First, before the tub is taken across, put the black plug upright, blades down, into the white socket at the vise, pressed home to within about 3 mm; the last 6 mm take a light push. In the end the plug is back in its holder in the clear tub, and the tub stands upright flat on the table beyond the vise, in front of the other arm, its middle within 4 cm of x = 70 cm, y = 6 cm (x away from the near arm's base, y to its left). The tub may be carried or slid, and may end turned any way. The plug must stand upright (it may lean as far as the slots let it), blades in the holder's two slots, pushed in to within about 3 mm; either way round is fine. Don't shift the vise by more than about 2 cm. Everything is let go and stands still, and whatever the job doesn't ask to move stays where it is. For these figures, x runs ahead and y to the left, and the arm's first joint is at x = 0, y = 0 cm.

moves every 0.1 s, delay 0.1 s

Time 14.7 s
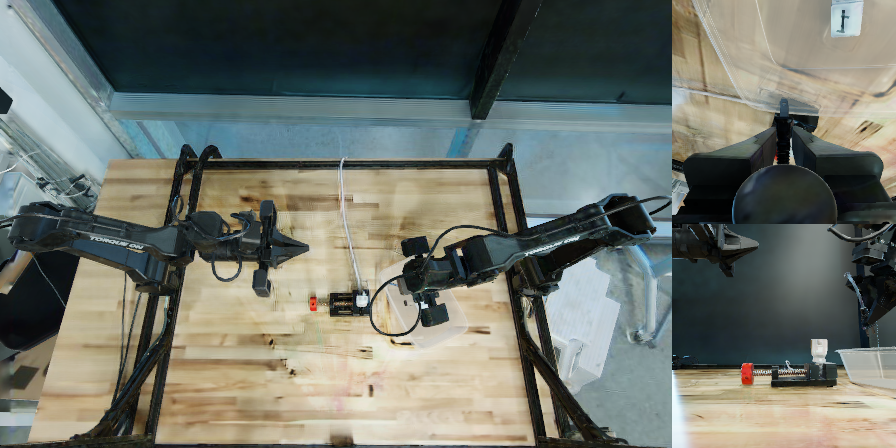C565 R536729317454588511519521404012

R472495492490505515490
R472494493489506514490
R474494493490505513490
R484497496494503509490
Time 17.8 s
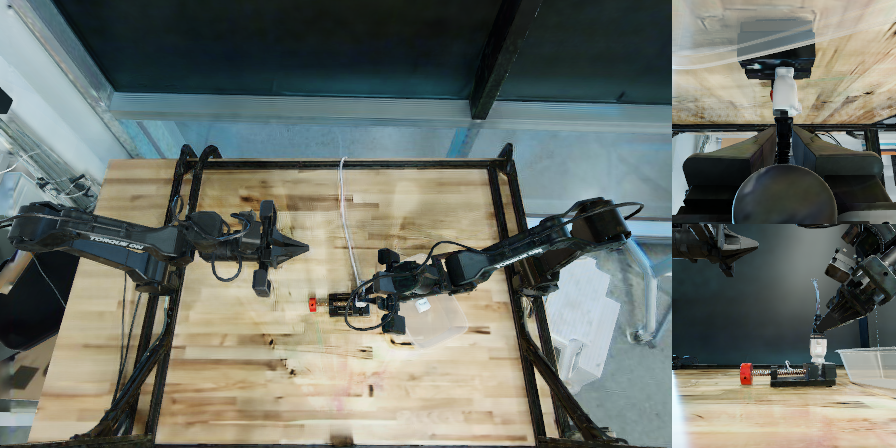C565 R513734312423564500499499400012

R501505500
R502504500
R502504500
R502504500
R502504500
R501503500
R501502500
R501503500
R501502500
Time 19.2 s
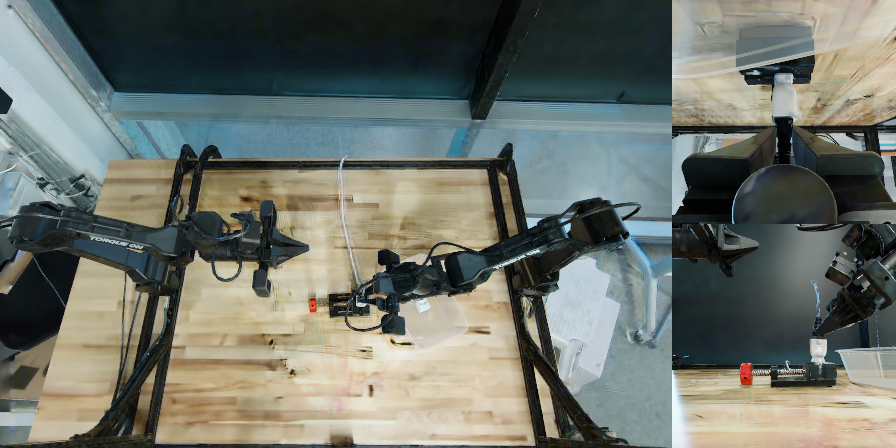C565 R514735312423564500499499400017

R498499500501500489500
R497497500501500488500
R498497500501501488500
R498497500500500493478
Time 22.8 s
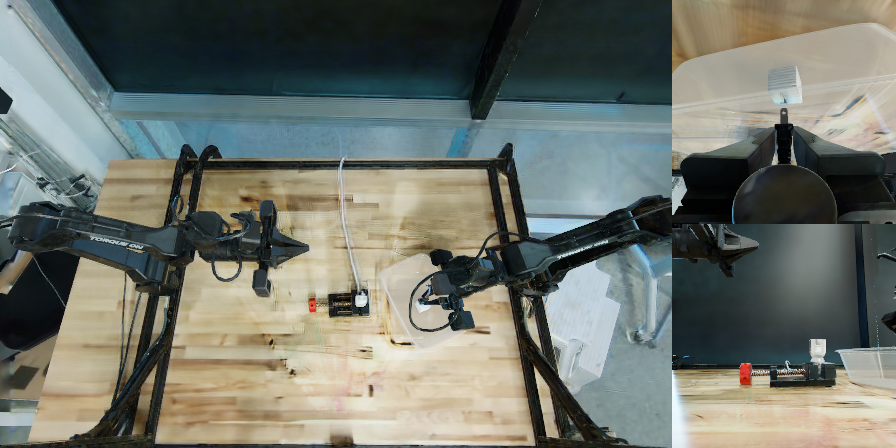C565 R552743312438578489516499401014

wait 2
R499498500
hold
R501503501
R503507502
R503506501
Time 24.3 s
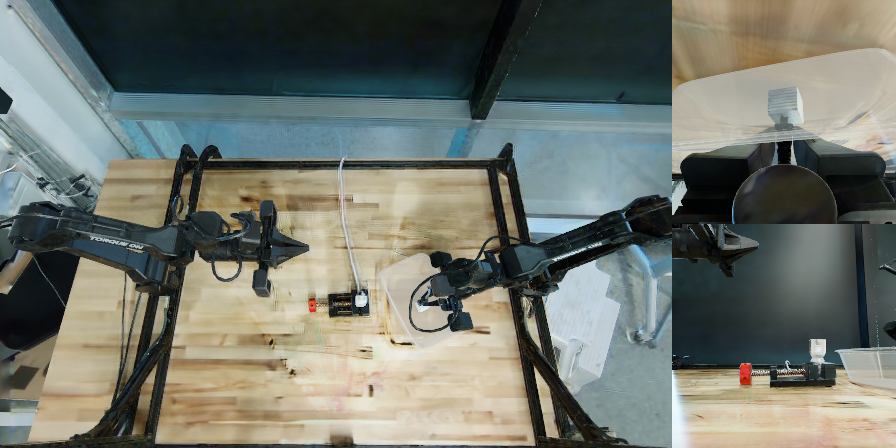C565 R552748313438577489515499401014

hold
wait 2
R500500500501500499514
R500500500501500499512
R501500500500500499510
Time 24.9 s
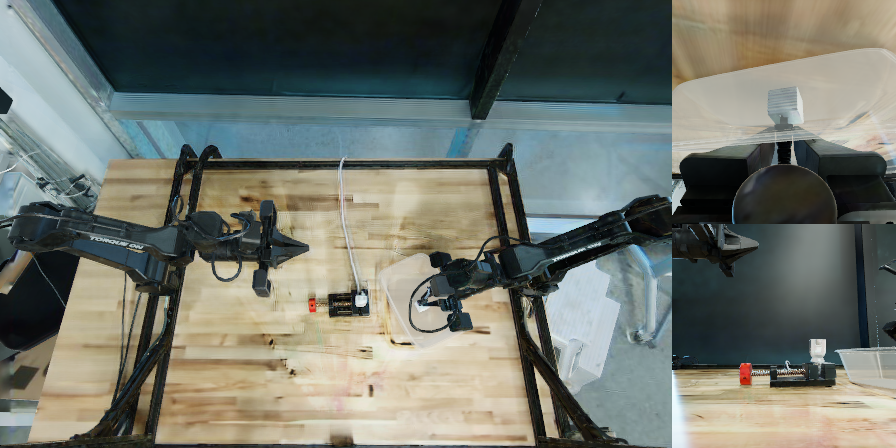C565 R552748313438578490516499401020

hold
hold
hold
R506492502500500500506
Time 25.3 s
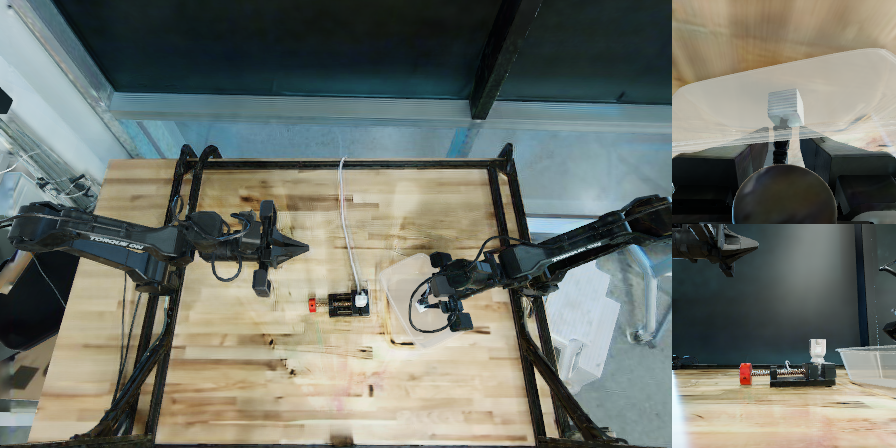C565 R553748313439578490515499401025

R513483503500500501506
R516481497507499497500
R515481491514499494500
R510484484518499494500
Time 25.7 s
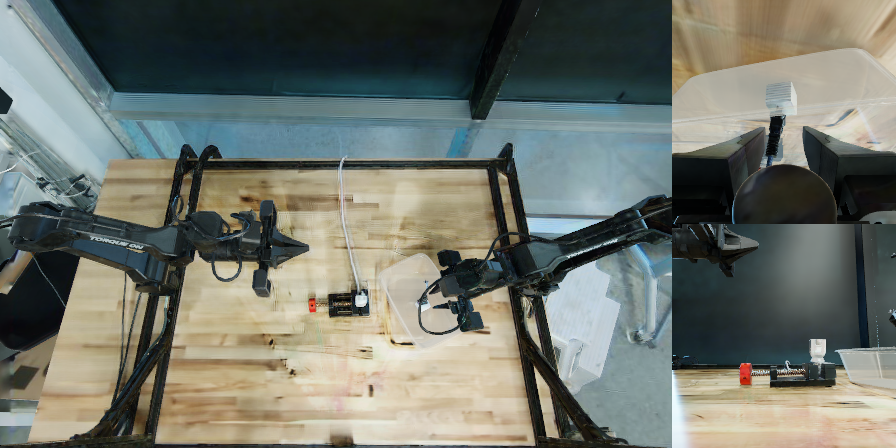C565 R557742312441580493517505402030

R506489479517499494500
R504493476517498493500
R503493476518498493500
R504494476518498493500
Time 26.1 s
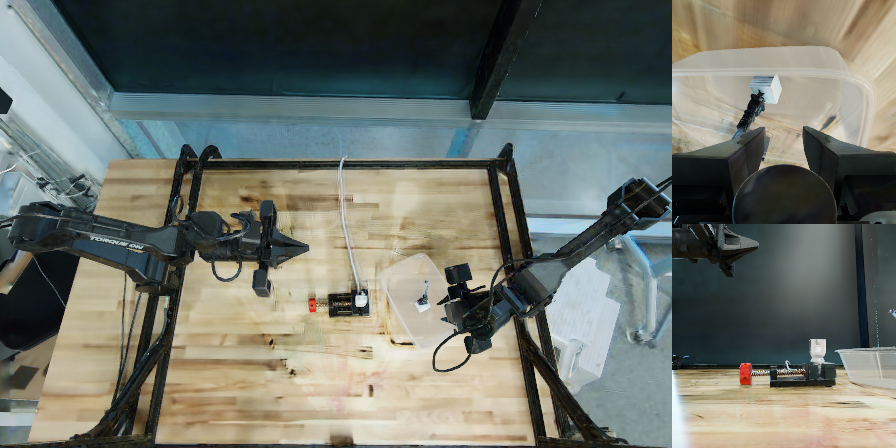C565 R560738304449585513522527406030

R503494476517499493500
R502496485510499495500
R502497488509499496500
R502497488510499496500
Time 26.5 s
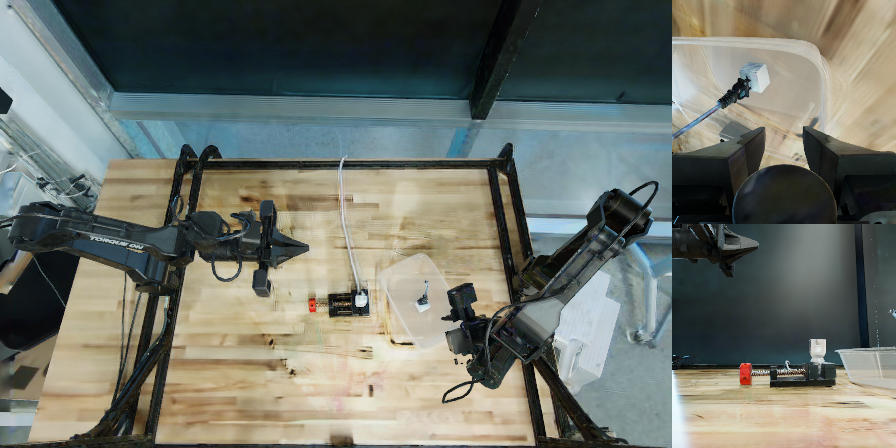C565 R561736296455585528526542413030

R501495485509499497500
R501497491507499497500
R500500492506499498500
R501503494505500498500
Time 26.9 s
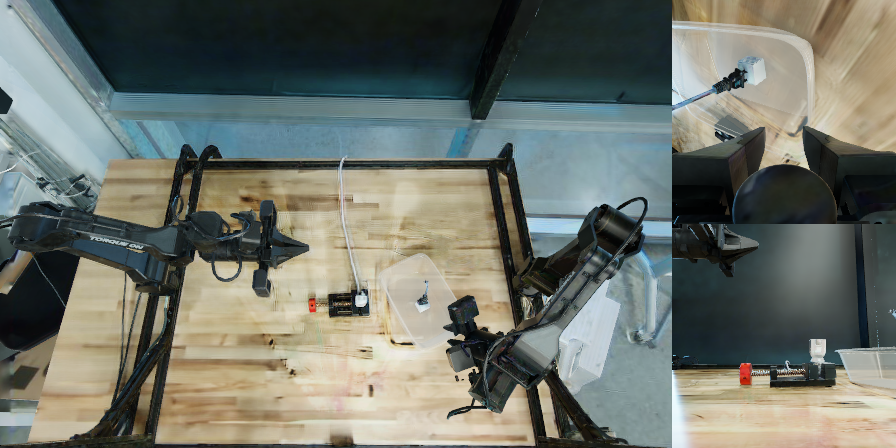C565 R561735291459583537530551419030

R501503494505500499500
R501503495504500498500
R500502495504499498500
R501502495504499498500
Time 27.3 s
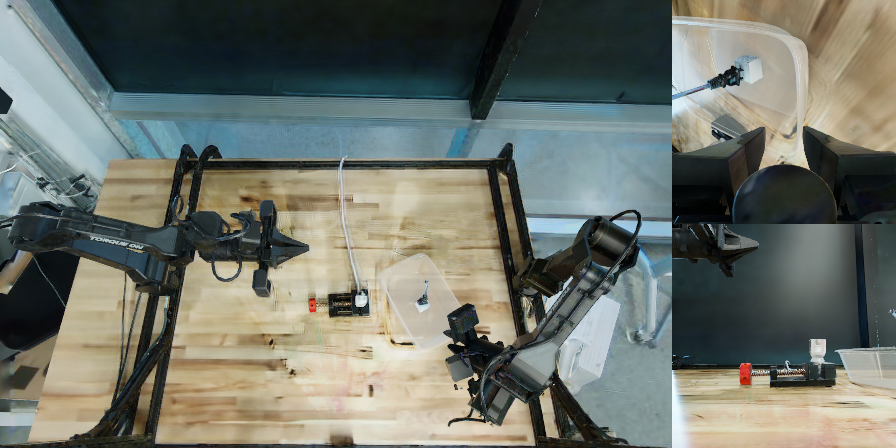C565 R561736289461582542532555423030

R501502495503500499500
R500501498
hold
hold
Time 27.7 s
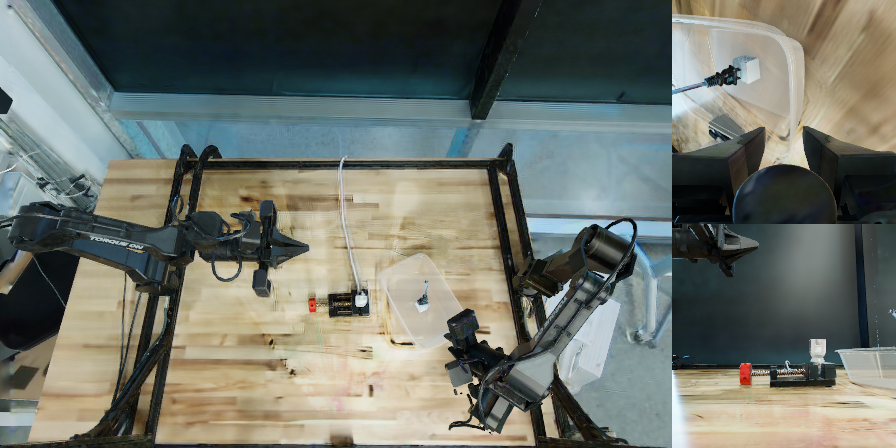C565 R562737288462581545533557425030

hold
R499506502500498500500
R499513504500497500500
R499513504500497500495
R498510504500499500495
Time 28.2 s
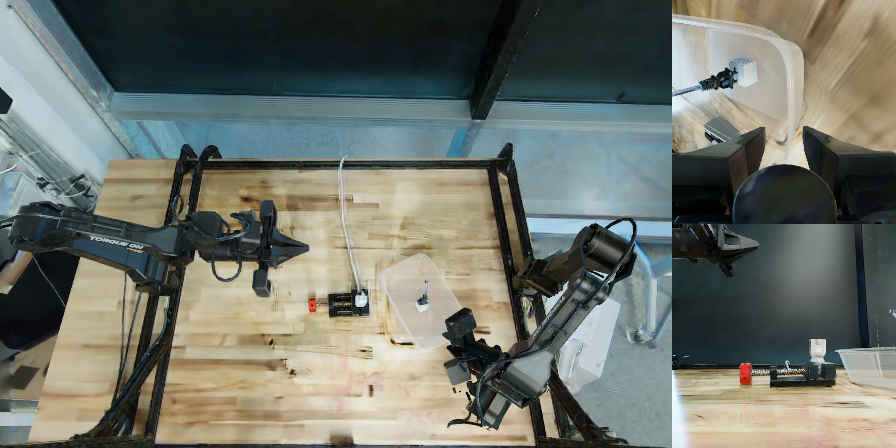C565 R561740289461581544535557426030

R497509503500500500489
R497509503500500500491
R498505502500499500477
R500501501500499500481
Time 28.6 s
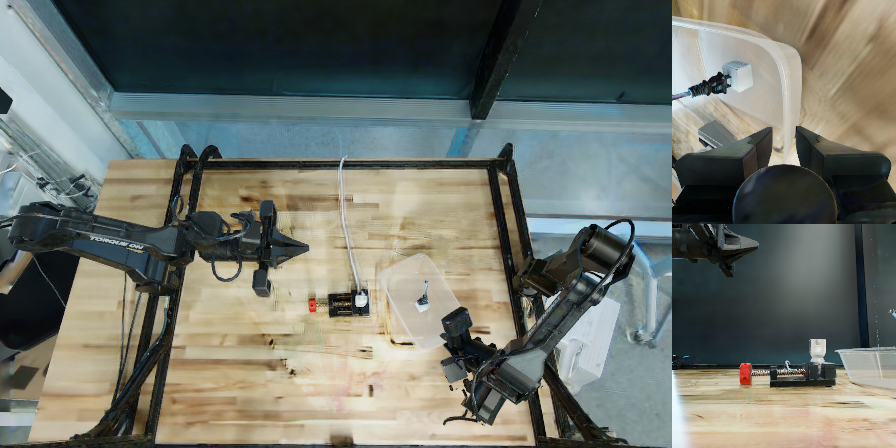C565 R560743290461581544535557426013

R500500500500500500493
R500500500500500500495
R500500500500500500495
R500500500500500500495
R500495500
R500492500
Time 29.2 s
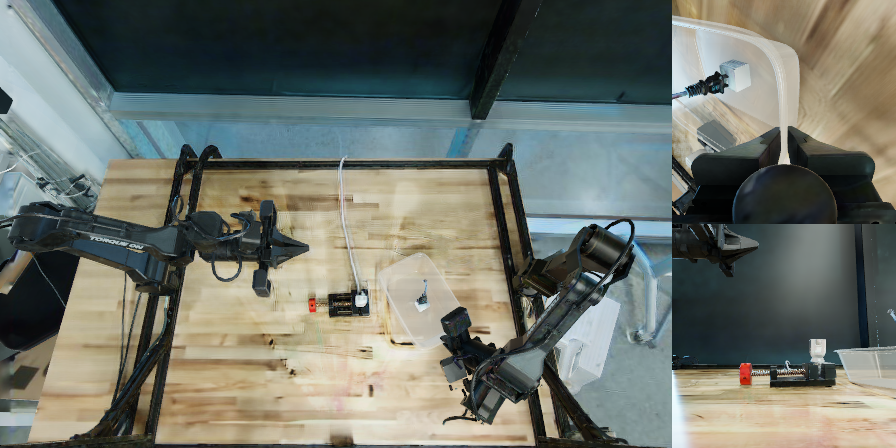C565 R560743290460581543535557426005

R500487500
R500484500
R500489500
R500496500
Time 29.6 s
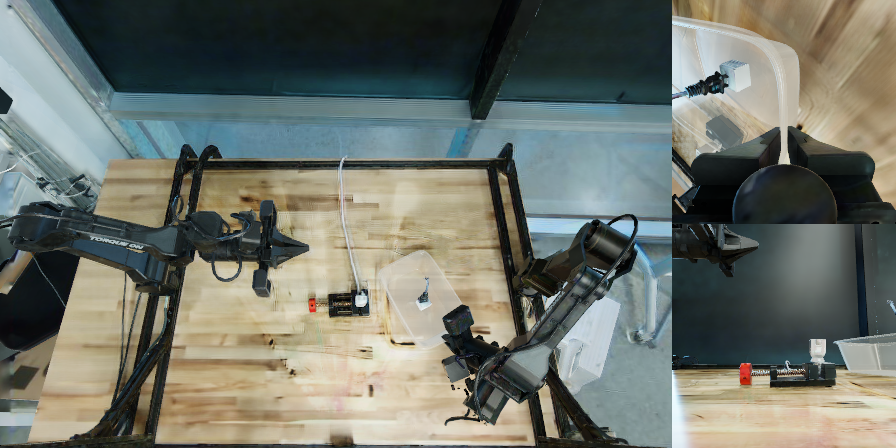C565 R560739290461581544536557426005

hold
hold
R501500496
R502499493500499501495
R504499486500497501495
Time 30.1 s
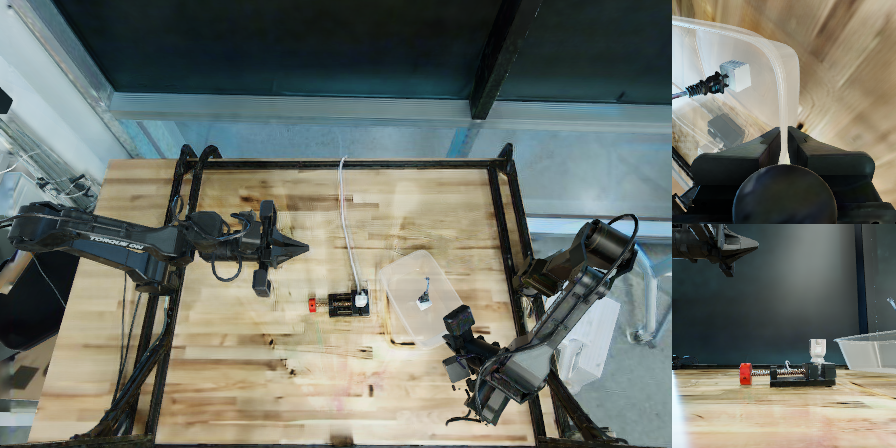C565 R560738289460581543536557426005

R506499480500496500495
R505498471500494500495
R504498466500493500495
R502499477500496500495
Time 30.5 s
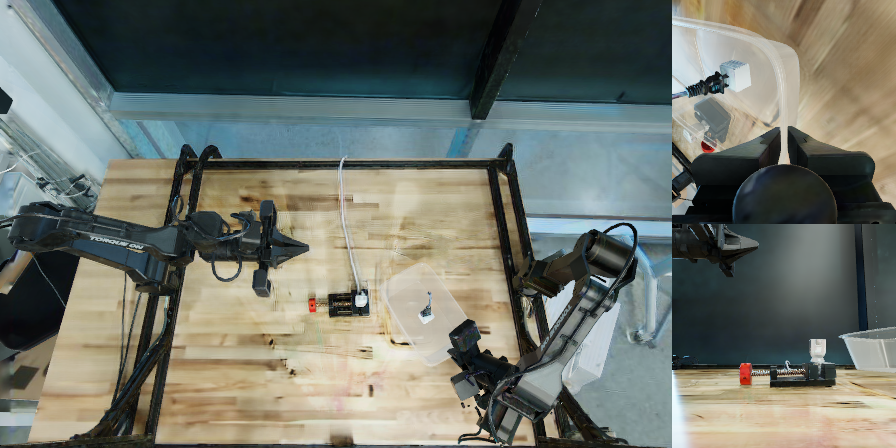C565 R562737280457581541540557429005

R497499478500495500495
R492499472500493500495
R491498467500491500495
R484499471500490500495
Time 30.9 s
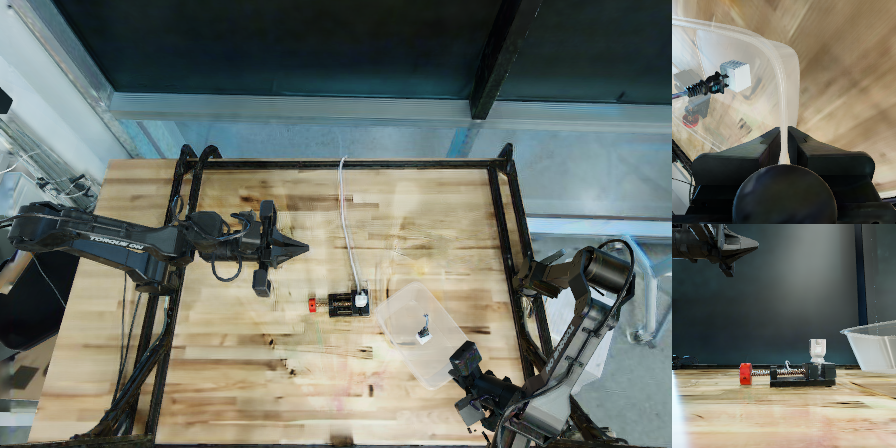C565 R561737269454581537546557432005

R476500474501490500495
R471500475501489500495
R481500484500493500495
R478499492500494500495
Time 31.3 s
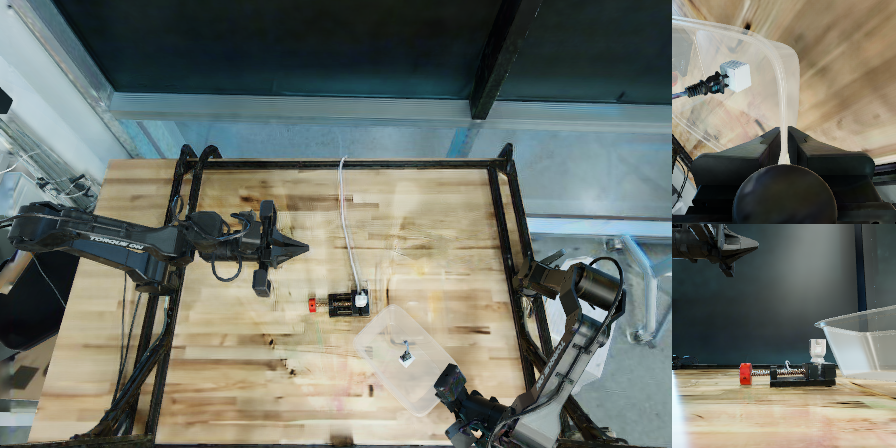C565 R550737258449581529556557440005

R470499496500492500495
R462500497501490500495
R475500497500494501495
R476500501500495500495
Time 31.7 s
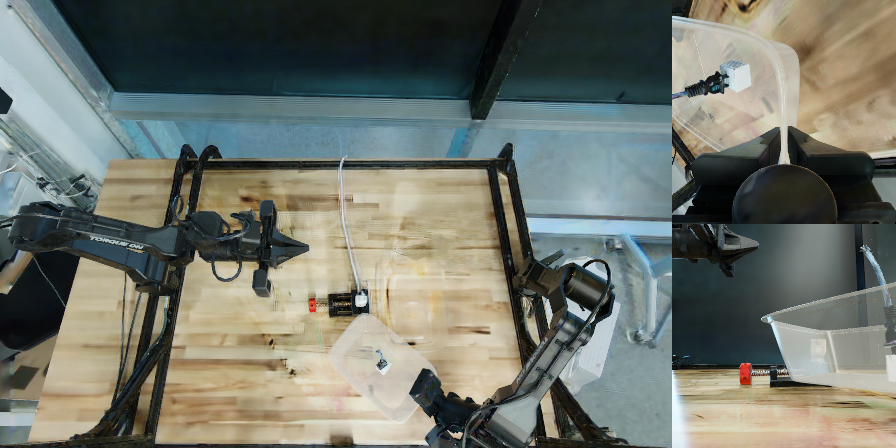C565 R540737258446581525562557446005

R469500504500494500495
R462499507500493501495
R475499504500495501495
R476499506500496500495
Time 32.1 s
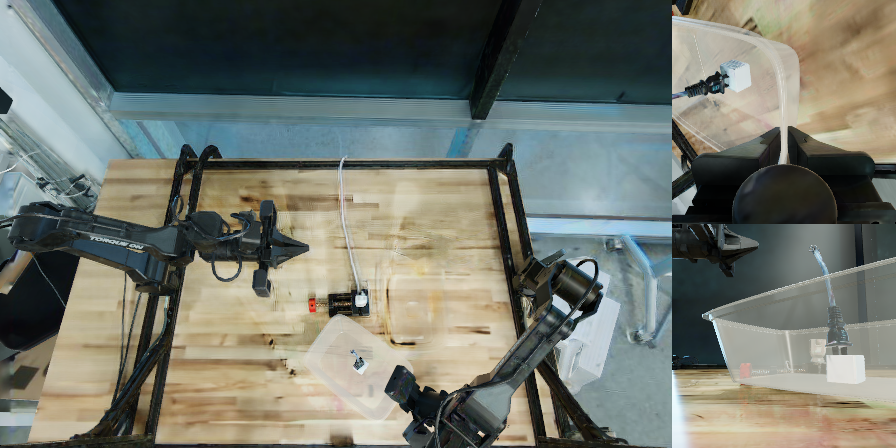C565 R528737260445581520565557451005

R471500509501496500495
R465500512501495500495
R476500509500496500495
R477500509500497500495
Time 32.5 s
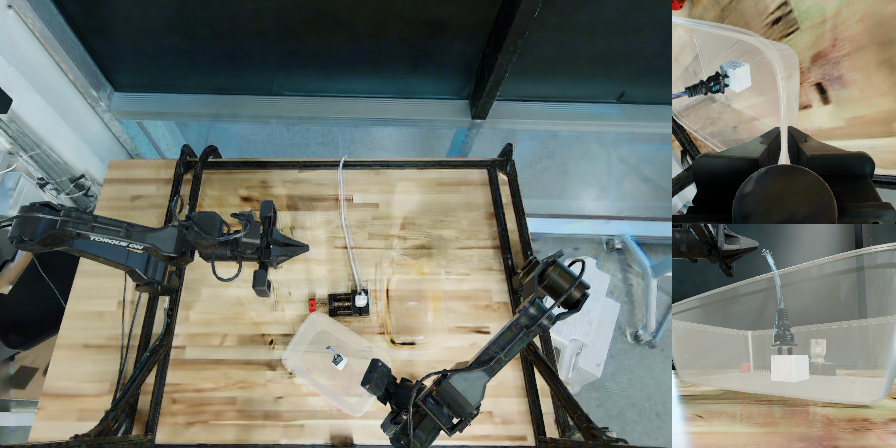C565 R517737264444581518568557455005

R471500512500497500495
R465500515500496500495
R476499510
R478500511500498500495
